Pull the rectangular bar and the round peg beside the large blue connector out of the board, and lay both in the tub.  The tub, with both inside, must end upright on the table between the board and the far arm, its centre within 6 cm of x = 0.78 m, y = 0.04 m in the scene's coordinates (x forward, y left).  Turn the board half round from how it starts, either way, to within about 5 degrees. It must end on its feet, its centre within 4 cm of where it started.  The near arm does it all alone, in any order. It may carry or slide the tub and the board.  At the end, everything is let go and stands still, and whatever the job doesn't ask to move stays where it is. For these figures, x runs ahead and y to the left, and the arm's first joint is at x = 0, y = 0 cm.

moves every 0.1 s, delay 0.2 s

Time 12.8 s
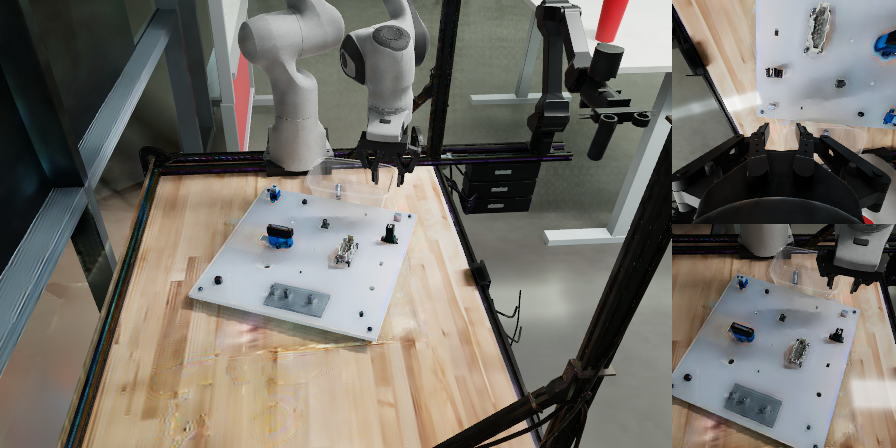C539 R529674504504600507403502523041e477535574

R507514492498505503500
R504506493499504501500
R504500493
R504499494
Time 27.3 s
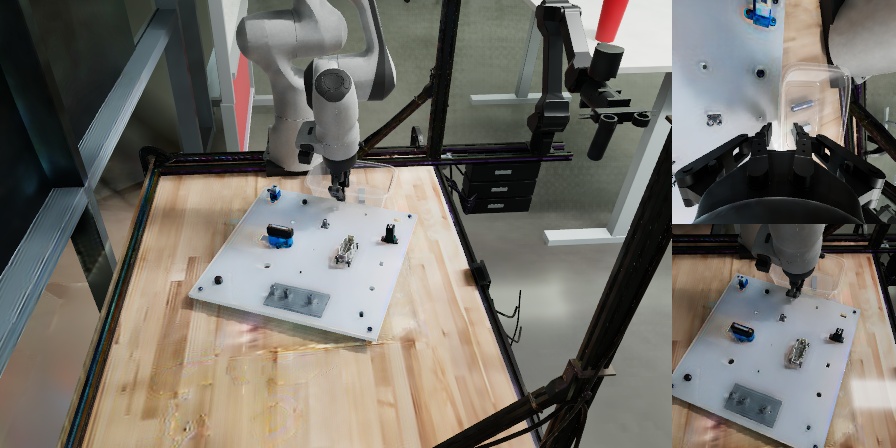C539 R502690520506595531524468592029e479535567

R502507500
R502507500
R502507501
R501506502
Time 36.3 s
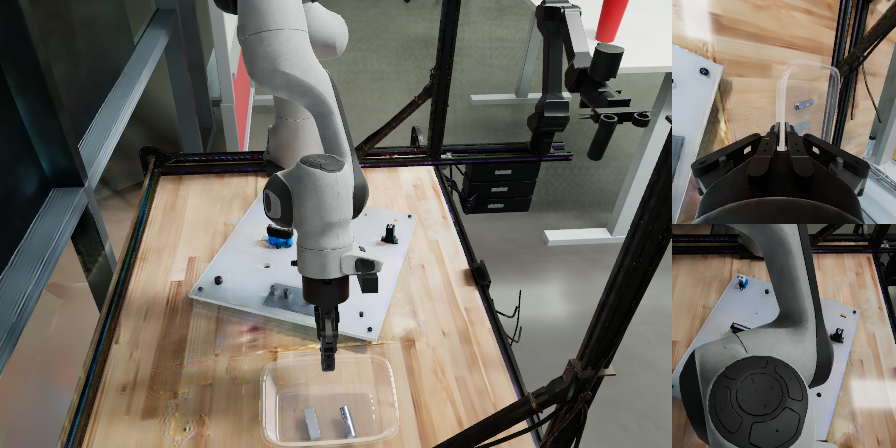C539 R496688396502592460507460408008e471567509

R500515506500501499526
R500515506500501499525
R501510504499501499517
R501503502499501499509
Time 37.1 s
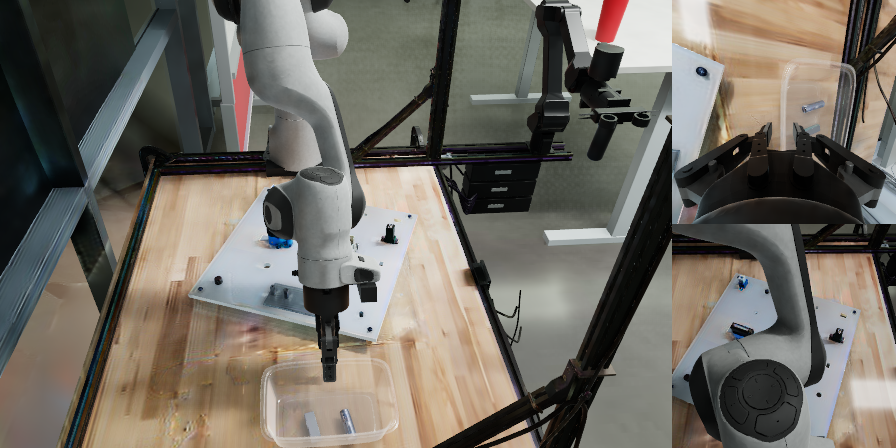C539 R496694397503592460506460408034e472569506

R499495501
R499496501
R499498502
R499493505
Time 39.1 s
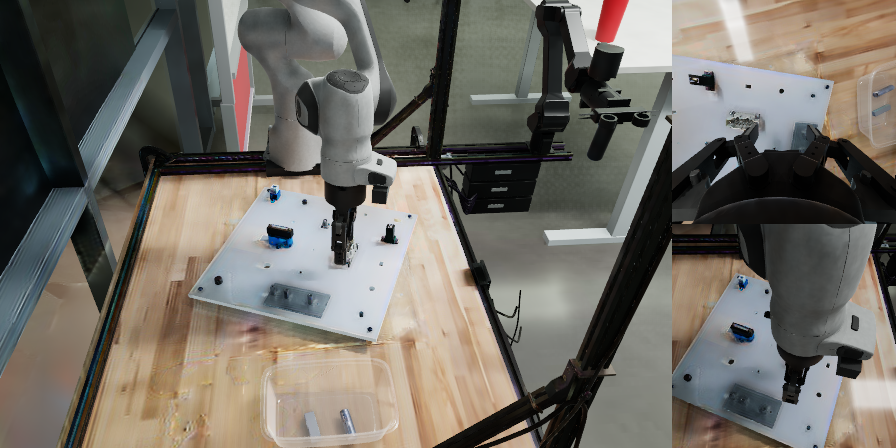C539 R503676455499600491480491402075e477540545

R503518532506507498500
R504513514504504498500
R506507504502502497500
R508504498501501497500
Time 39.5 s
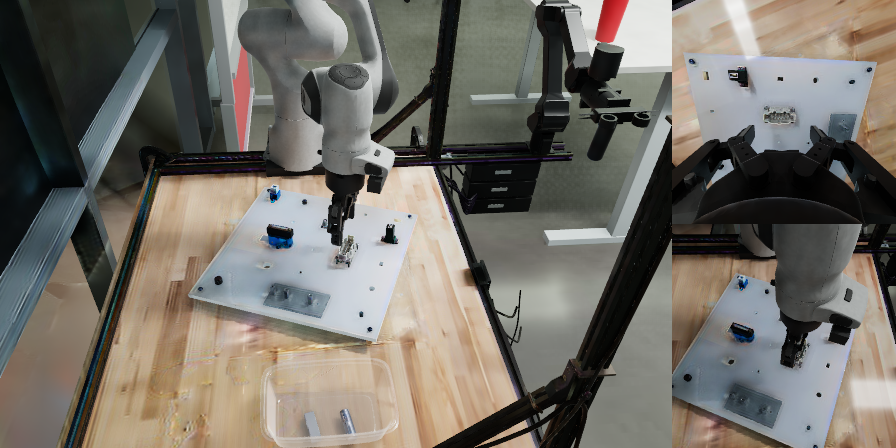C539 R503680471498600499471498404085e479538552

R508503496501501497500
R508503496
R508503496
R508502496
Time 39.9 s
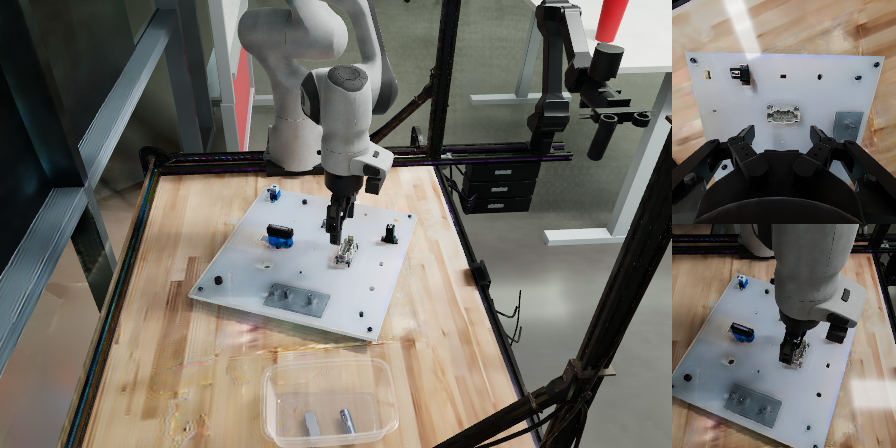C539 R502681472498600500470499405085e479538552

R507501495
R505501495
R503500495
R500500497
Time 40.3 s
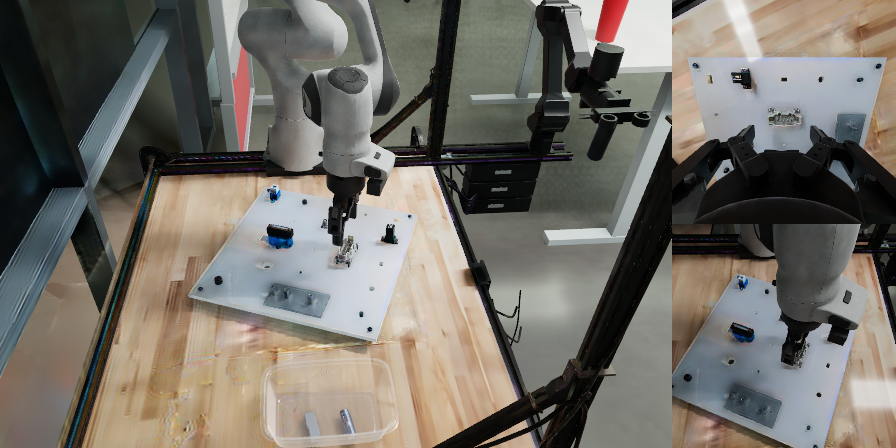C539 R504681472500600500468500405085e479538551

R498500499
R498500500
hold
hold
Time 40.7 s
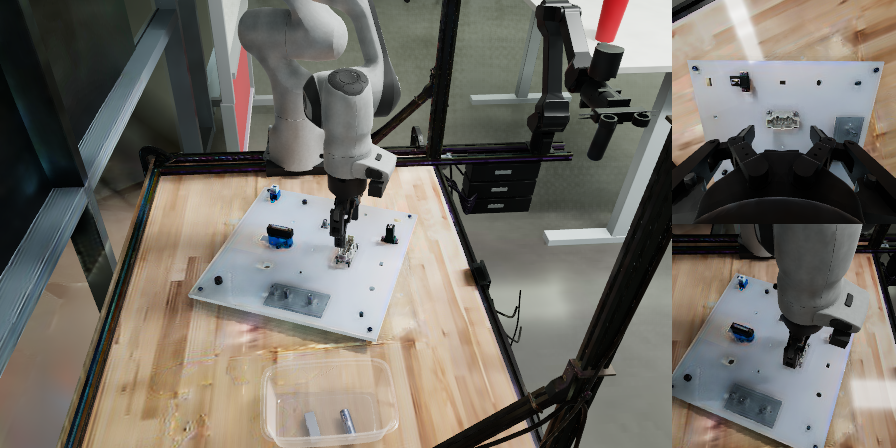C539 R505681471500600501469501405085e479538550

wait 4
R500507501
R500515501
R501525502
R500534503
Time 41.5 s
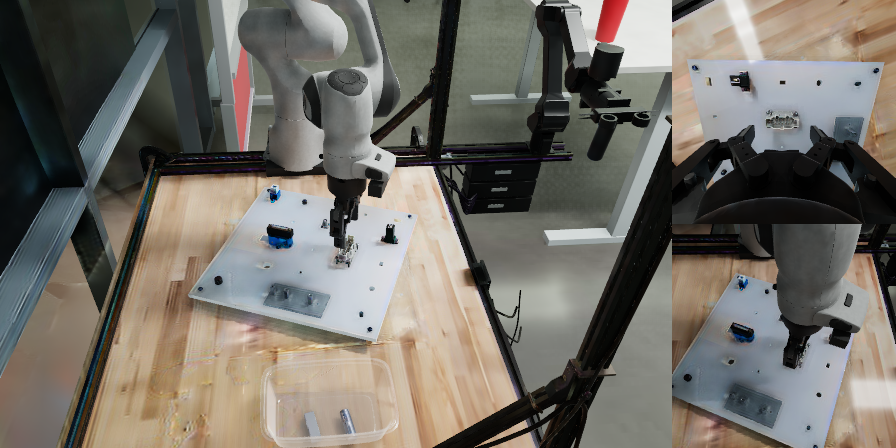C539 R505682471501600500470500405085e479538549

R499535503
R499533502
R500524501
R501516500
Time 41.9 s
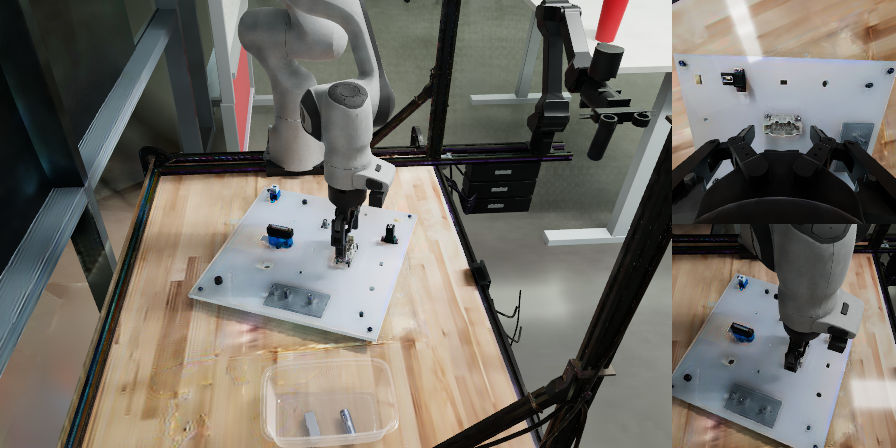C539 R505689472501600500471500404085e477541543

R502509498500502501488
R502504497499502502488
R501502497499502502491
R501501497
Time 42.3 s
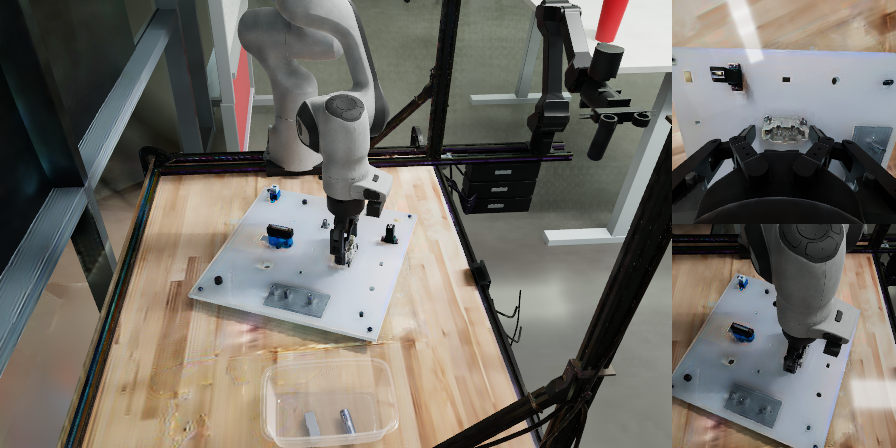C539 R505694472502600501471501404078e475543538

R500501497
R500501497
R500501498
hold
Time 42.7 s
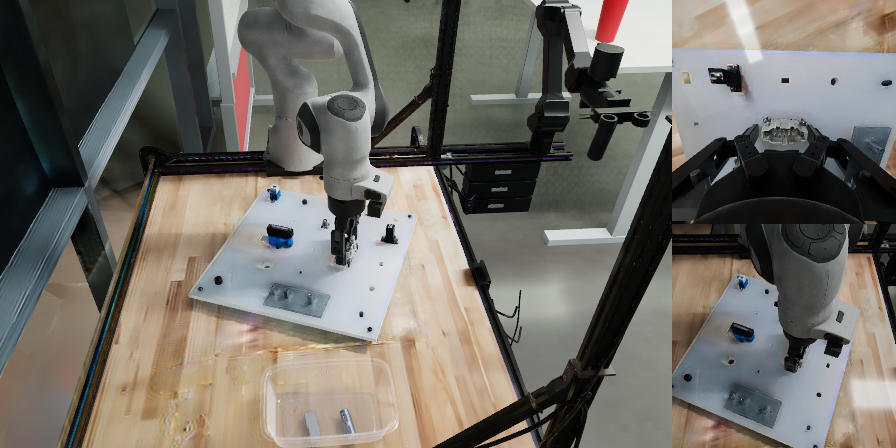C539 R505694472501600500470501404073e476543538

hold
hold
R500501500500500500460
R500500500500499500460
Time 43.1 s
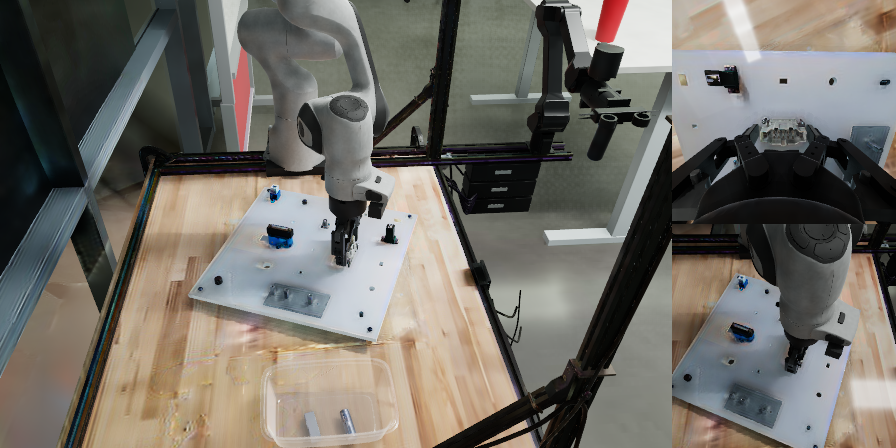C539 R505694472500600500469500405073e476543537

R500500500500499500460
R500500501500499500460
R500500501500499500460
R500500501500499500460
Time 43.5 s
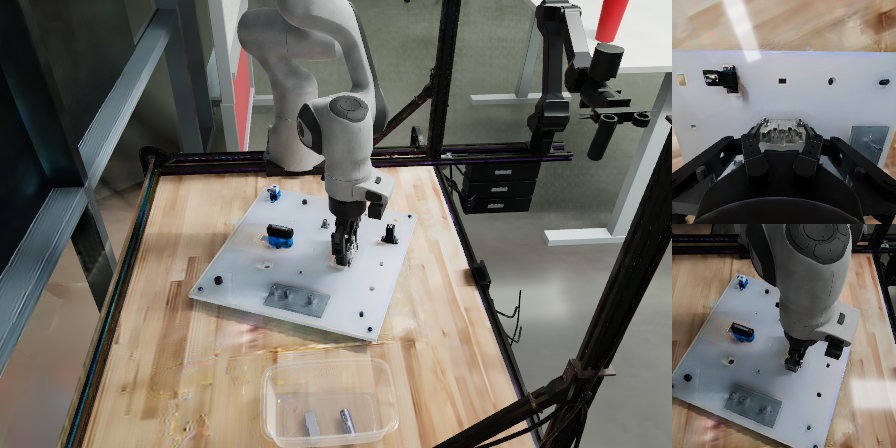C539 R505694471500600500469500405061e476543537

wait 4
R500494501
R500488501
R500482501
R500476501
R500476501
R498477501
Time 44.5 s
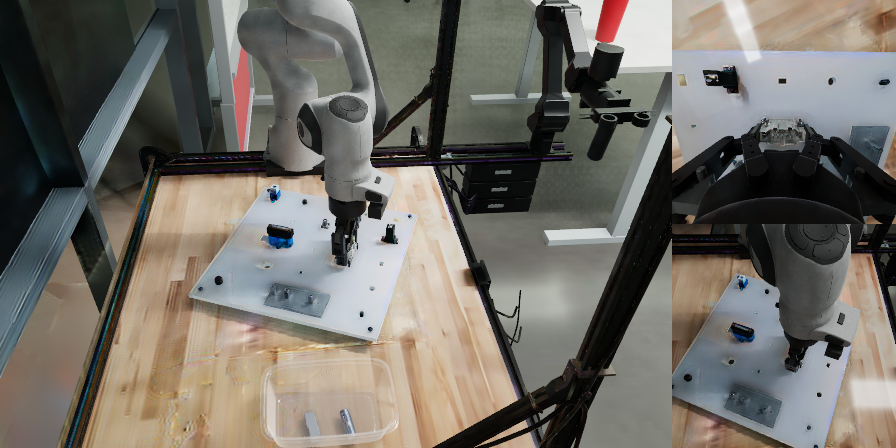C539 R505694471501600500469500405061e476543537

R497477501
R496477500
R496478500
R496478500
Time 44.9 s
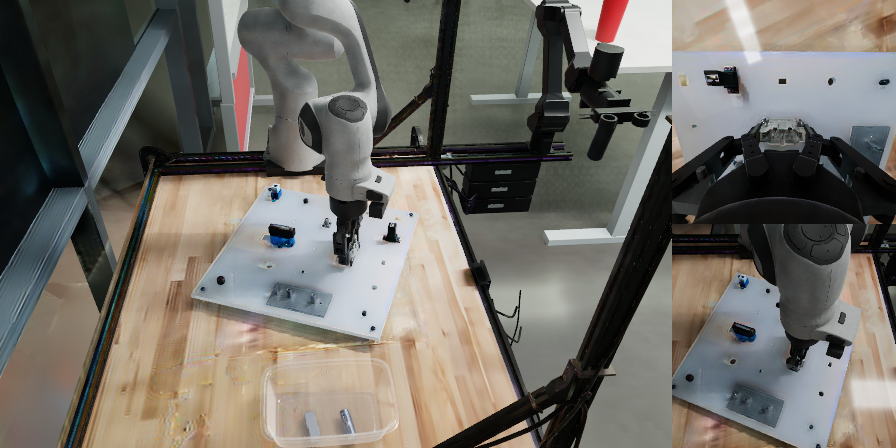C539 R506694472502600501470501405061e476543537

R495478499
R495480497498501502490
R494482494497501502490
R494486492497501502490
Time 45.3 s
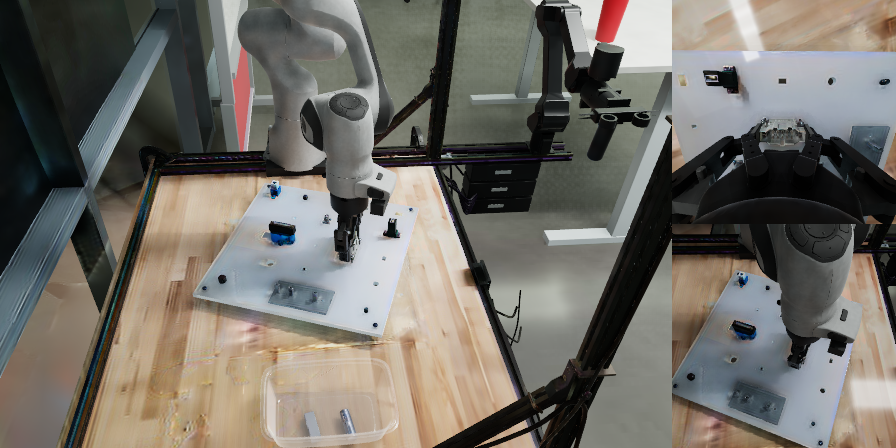C539 R507692473502600503471503404061e476542539

R496491492497501501490
R497495493
R499498494
R501501496
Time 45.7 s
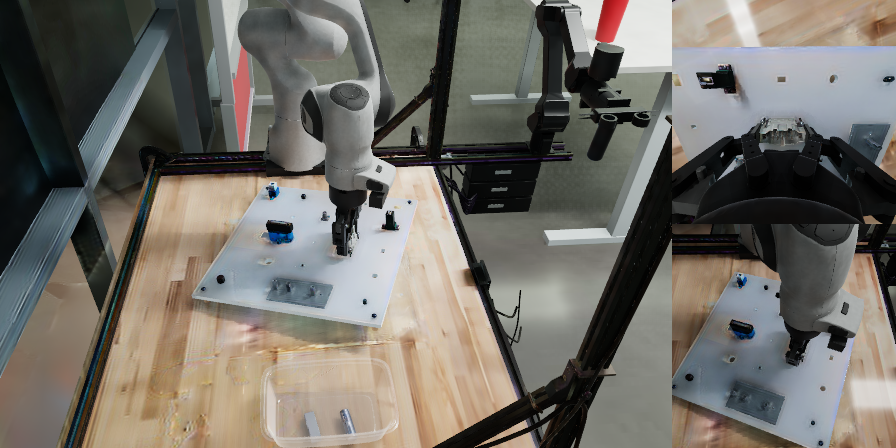C539 R505689473500600501470501405061e477540544

R501502497
R502502497
R502502497
R502502497
R502502497
R502502497
R502502497
R502502497
R502502497
R501502497500501500490
R501503496500503500490
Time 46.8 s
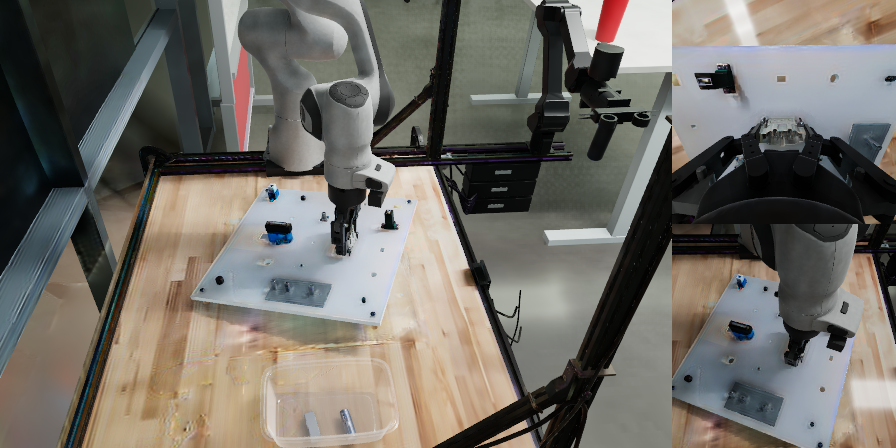C539 R505688472500600500470500405061e477540544

R499502494500506499490
R498502493500510499490
R496501491500516499490
R495501491500520499490
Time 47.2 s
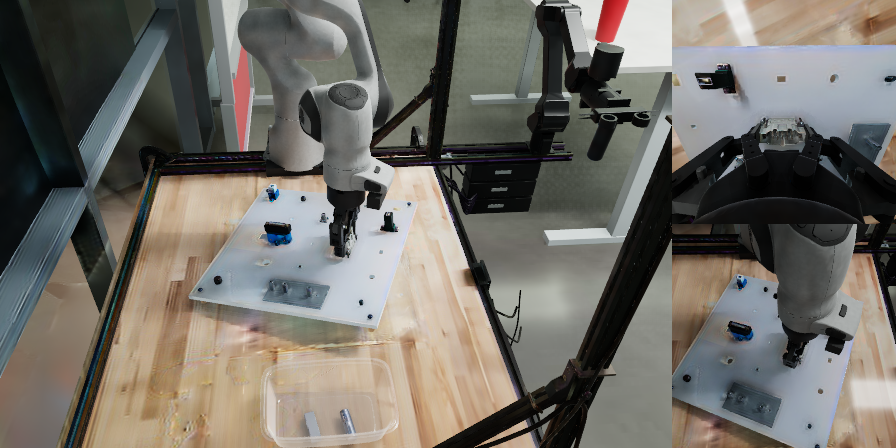C539 R504688471500600500468500405061e477541543

R494501490500525500490
R493500489500529500490
R492500489500532500490
R491500490501533500490
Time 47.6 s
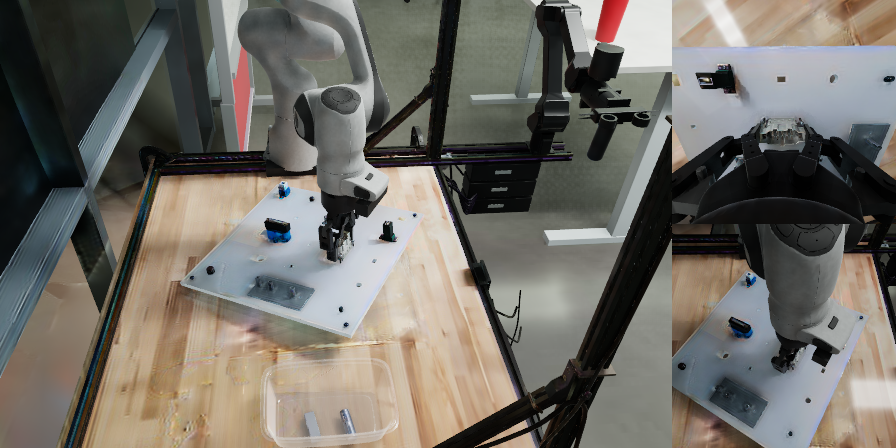C539 R501689468500600500451500413061e476541541

R491500491501533500490
R491500492501533500490
R491499494501533500490
R491499496501534500490
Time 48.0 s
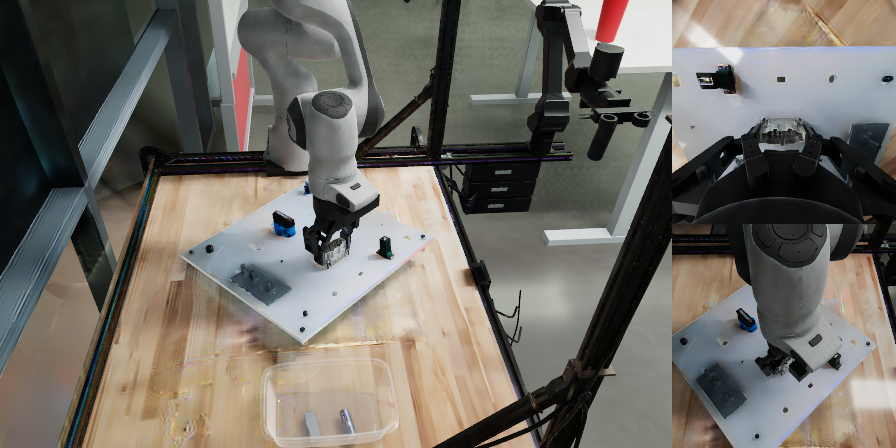C539 R497689463500600499426499433061e475542539

R490499498502534499490
R490499499502534499490
R490499500502534499490
R491499501502534499490
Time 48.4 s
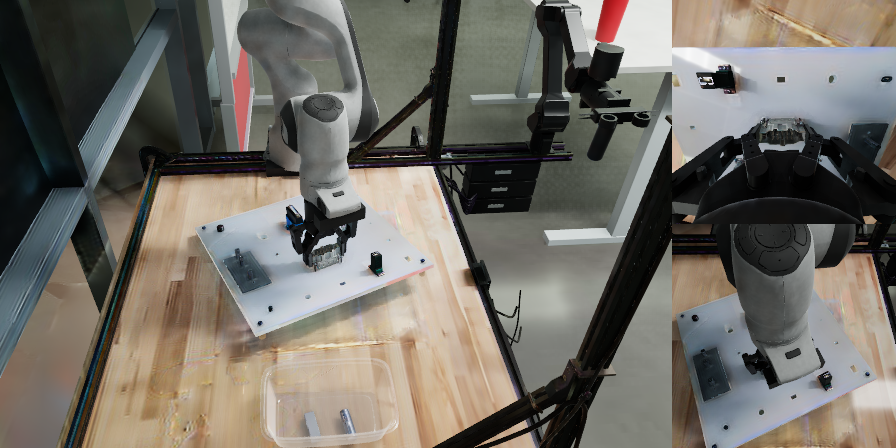C539 R493689460500600499409499459061e474543538

R491499503502534499490
R492499504502534499490
R491499505502534499490
R491499505502534499490
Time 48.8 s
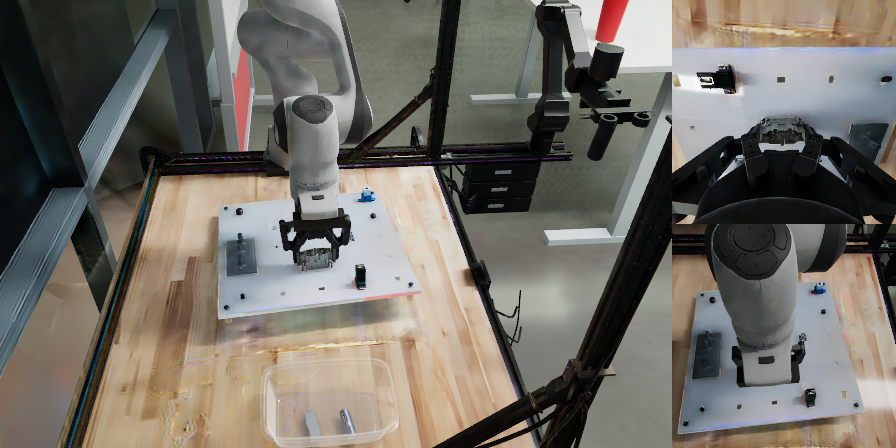C539 R488689459499600498401499490061e474543538

R491499506502534499490
R491499507502535499490
R491499509502535498490
R491498510502535498490
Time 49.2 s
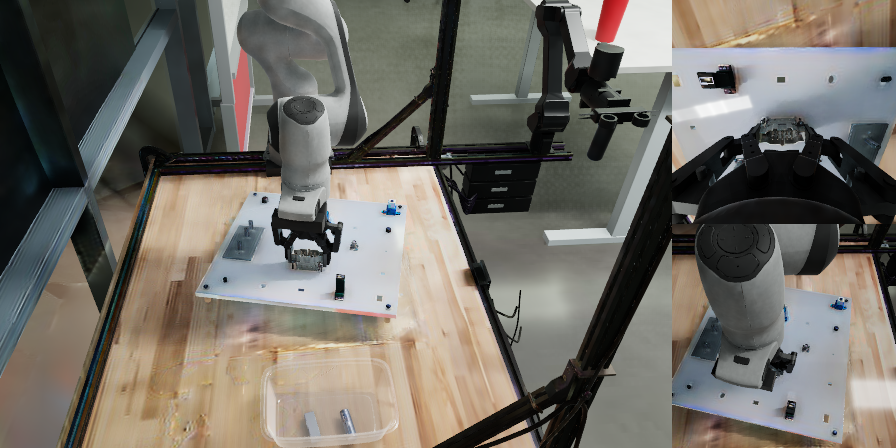C539 R484689458499600498402499522061e474543538

R491498513502535498490
R491498515502535499490
R492498518501535499490
R492498521501535499490
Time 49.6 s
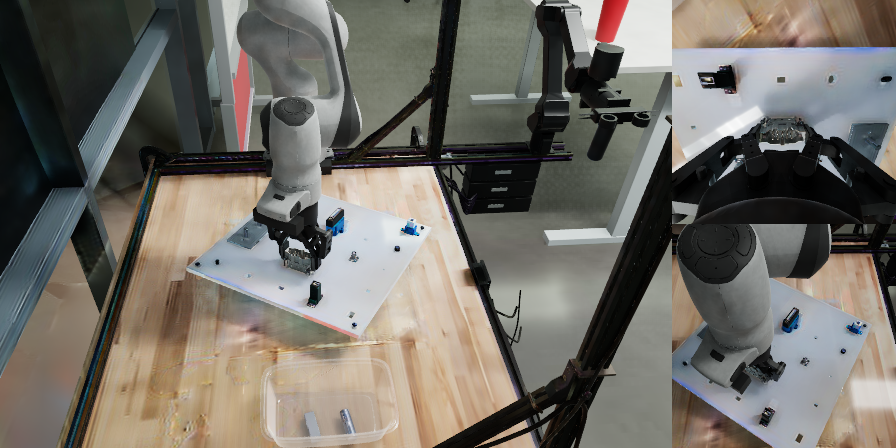C539 R480689458499600499414500552061e473543538

R491497524501534499490
R490496526501534499490
R490494528500535499490
R490493529500535499490
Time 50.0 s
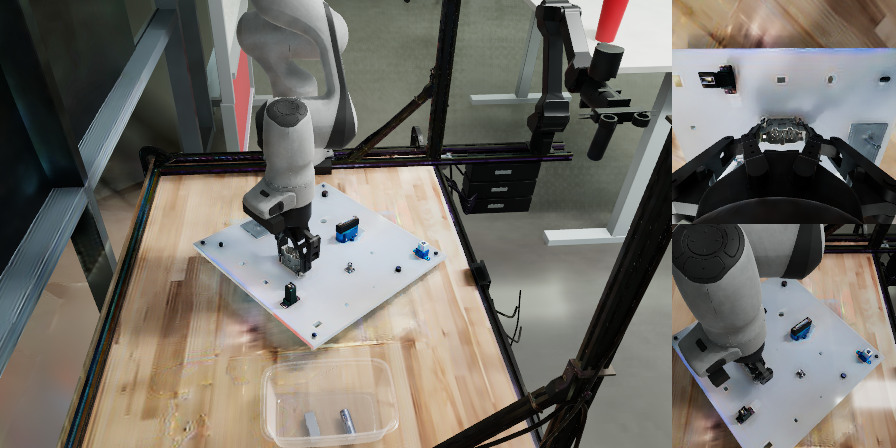C539 R477690460499600500435499576061e473543538

R490493531500535499490
R490493532500535498490
R490493532500535498490
R490494533500535499490
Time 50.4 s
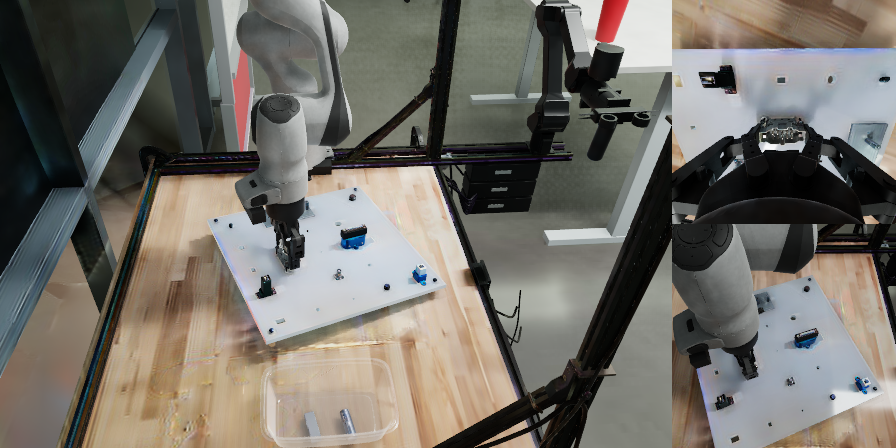C539 R473690465499600500463499593061e473542541

R490494533500535499490
R490494533499535499490
R491494532499532499490
R492494530499529499490
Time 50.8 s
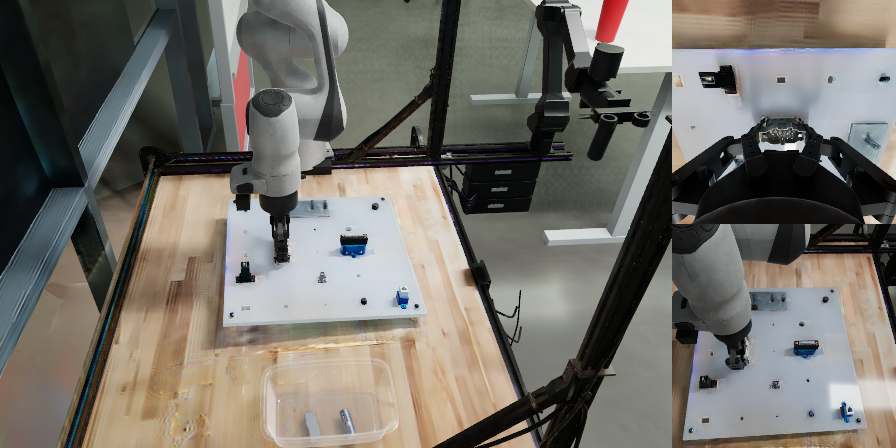C539 R470690470499600501494499600061e473540544

R494493526499525499490
R495493523499521499490
R497493519499516499490
R498494517499512499490
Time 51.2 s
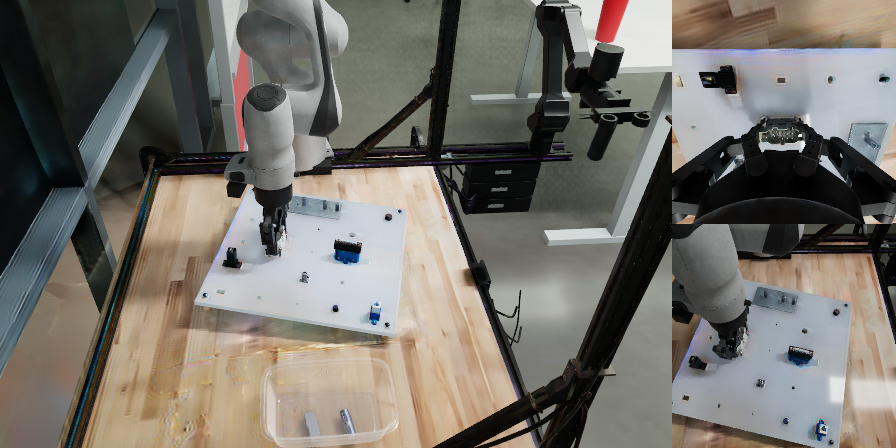C539 R467690475499600501520499598061e472539547

R499494514499509499490
R500494513499506499490
R500495512499505499490
R500495511499504499490
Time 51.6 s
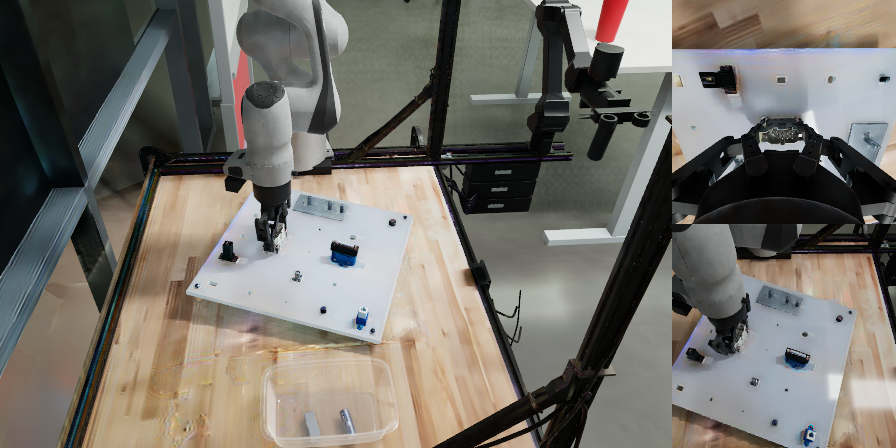C539 R466690477499600501529500596061e472539548

R500495511499504499490
R500495510499503499490
R500495508
R500496504
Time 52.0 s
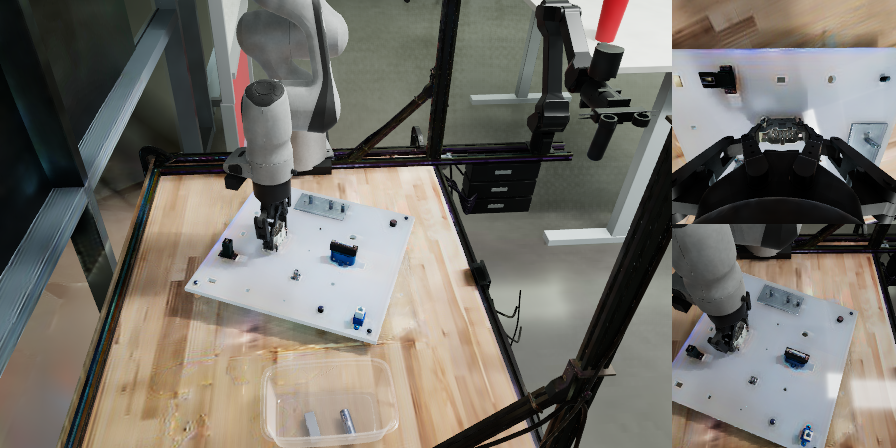C539 R466690479499600501532500595061e472538550

R500497502
R500499500
hold
R500501498
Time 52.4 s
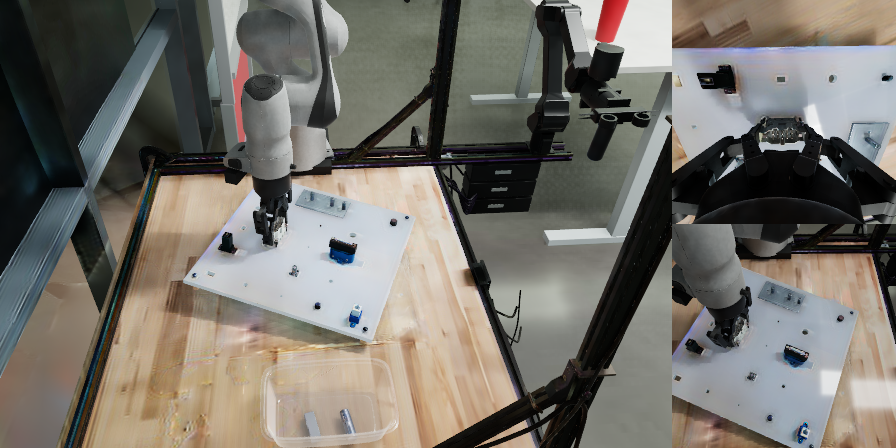C539 R466688481500600500534500594061e472537552

R500501498
R500501498
R500501498
R500501498
R500501498
R500501498
R500501498
R500502499
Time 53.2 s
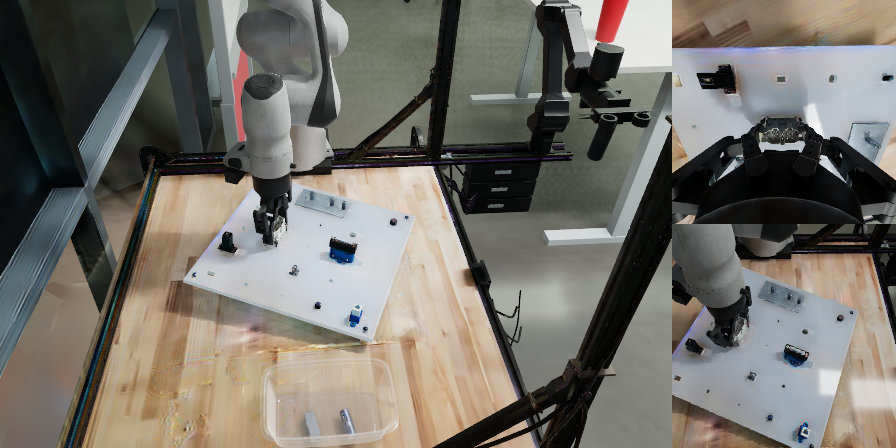C539 R466688481500600500533501594061e472537553

R500502499
R500502499
R500502500
R500508500
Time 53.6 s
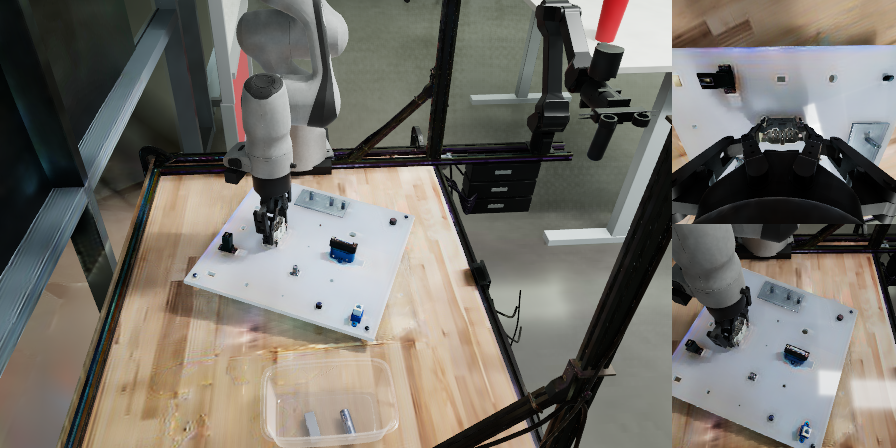C539 R466688480500600499532501595061e472537552

R500513500
R500517500
R500520500
R500519501
R500517501
R500513501
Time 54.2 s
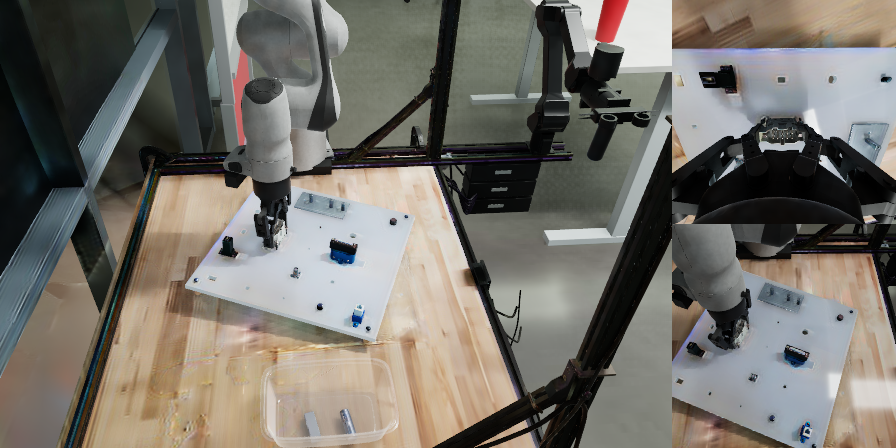C539 R466690480500600500531500595061e472538550

R500510501
R501508501501502499524
R501507501501502499524
R501507501501502499524
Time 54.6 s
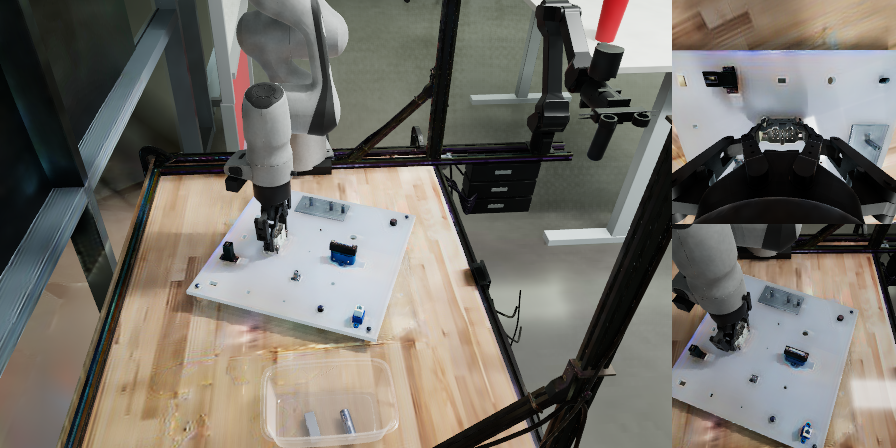C539 R466693480500600499531501595061e472539547

R500507503501502500518
R500509508502501500510
R499510509
R499509508
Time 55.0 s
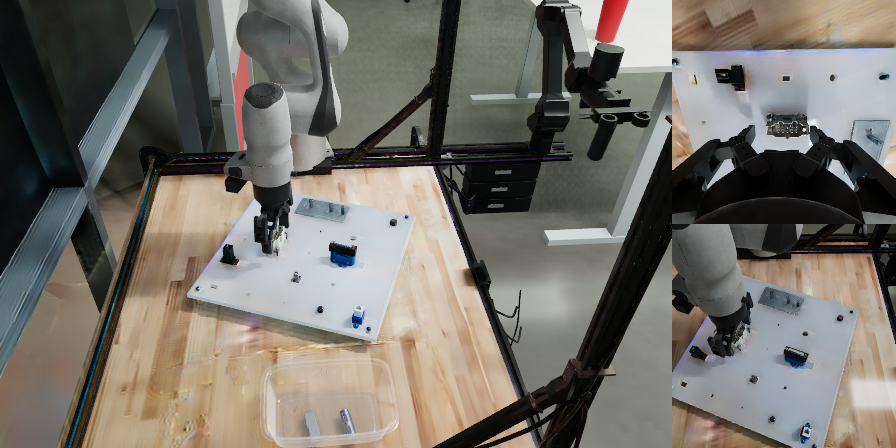C539 R466692478500600498532502595084e472539547

R500506506
R500502503
hold
R501498500
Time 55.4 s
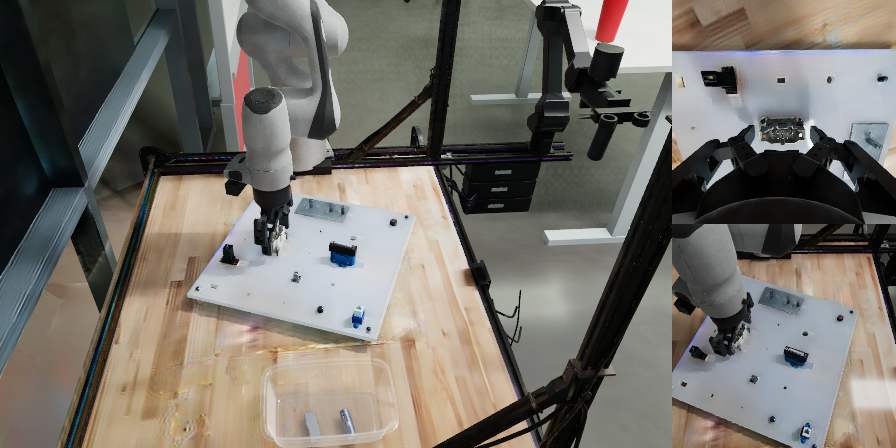C539 R466695480500600501532499595085e472540545

R501498500
R501498501
R501490501
R501482501
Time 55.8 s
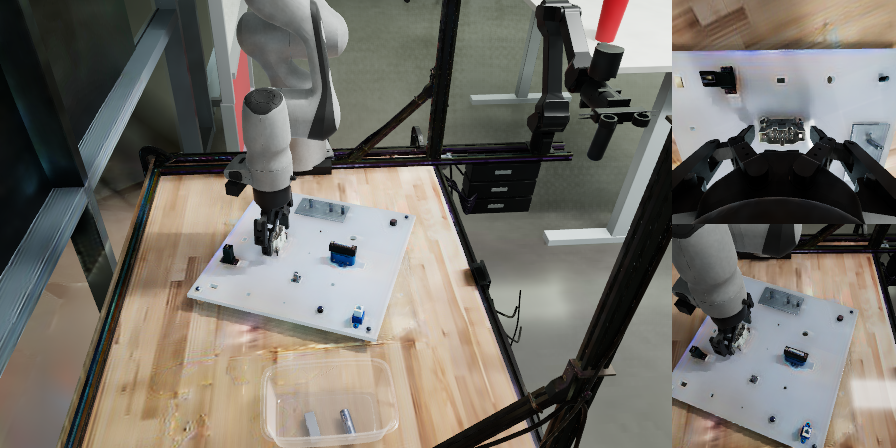C539 R466695480500600500532500595085e472540545

R501463501
R501445502
R501431504
R500423505
